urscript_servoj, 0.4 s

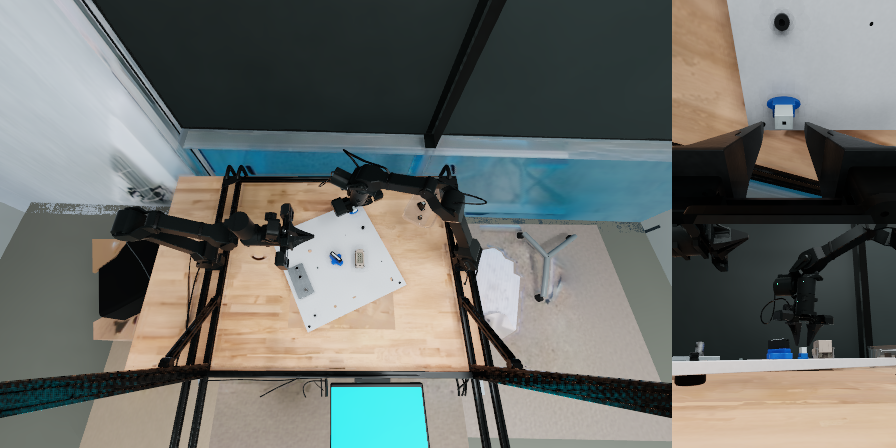R joints -24 124 104 -63 6 40, 401 -199 81, 8 -15 -99, 90 43 1, 36. Camera 459 307 1025, 1 -42 -91, -100 -2 -1
servoj([-0.4232, 2.1607, 1.8132, -1.0931, 0.1019, 0.6929])
rq_move(140)

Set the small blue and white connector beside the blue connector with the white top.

servoj([-0.4235, 2.1714, 1.7682, -1.0386, 0.1030, 0.6931])
rq_move(255)
